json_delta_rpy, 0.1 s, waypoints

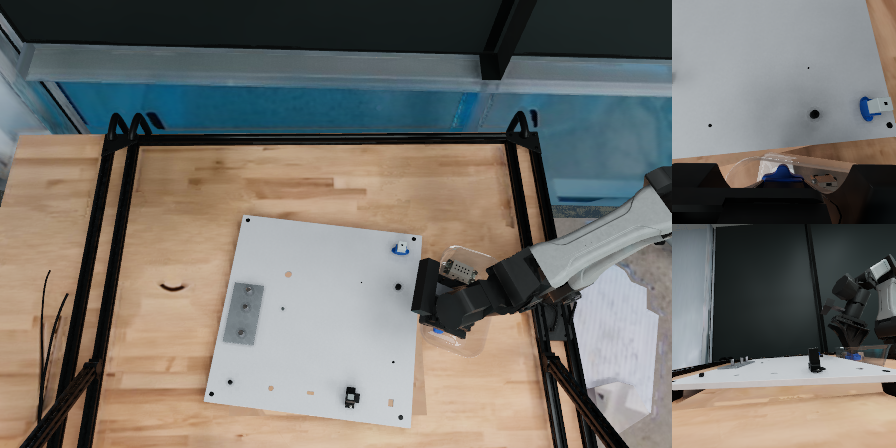R 228 59 56, 47 -13 -87, -23 -97 3, 44. Camera 450 313 1056, -2 -41 -91, -100 1 2

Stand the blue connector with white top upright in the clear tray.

{"arm": {"position": {"x": 5.9, "y": 5.0, "z": -5.9}, "rotation": {"roll": 0.3, "pitch": -1.9, "yaw": 0.5}, "grip": 0.47}}
